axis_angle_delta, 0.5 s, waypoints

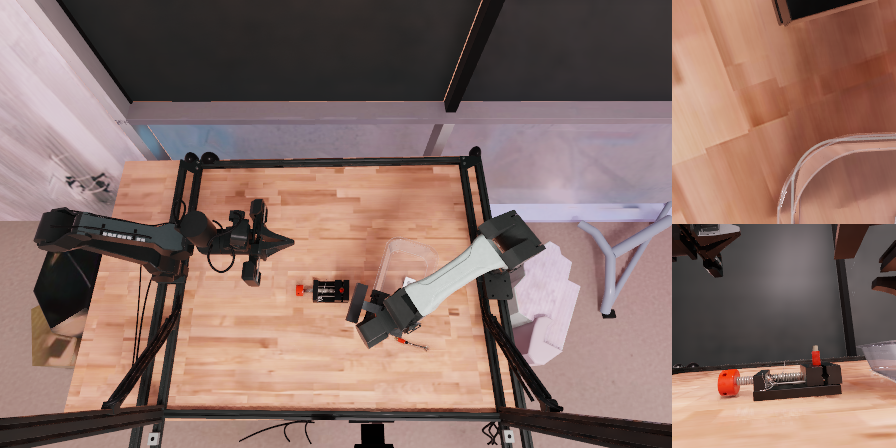R 283 147 47, 11 -22 -97, -30 -94 18, 41. Camera 447 319 1068, -1 -39 -92, -100 0 0

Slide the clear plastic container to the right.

position: 0.2 0.1 -0.2; rotation: 0.49 -0.87 0.01 0.6
